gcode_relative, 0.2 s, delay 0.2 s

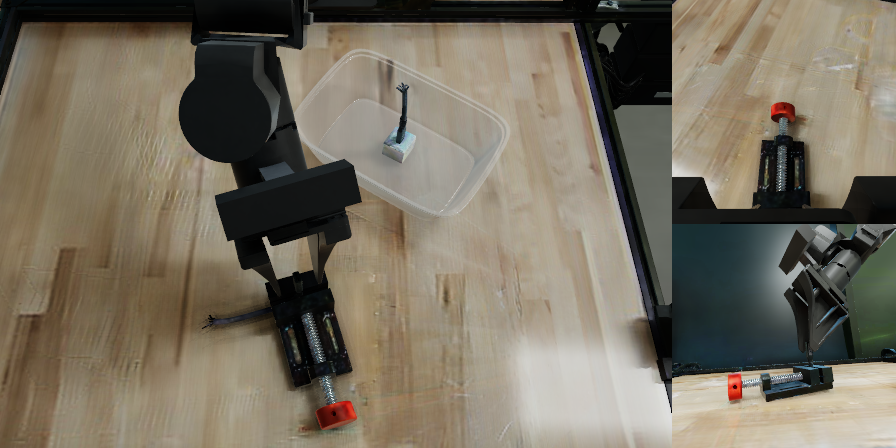R 421 9 71, 67 22 -71, 32 -95 0, 35. Camera 628 43 584, -45 0 -89, 0 100 0

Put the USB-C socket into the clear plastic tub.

G91 G1 X-0.1 Y0.6 Z0.9 A0.0 B-0.5 C0.1 S0.0
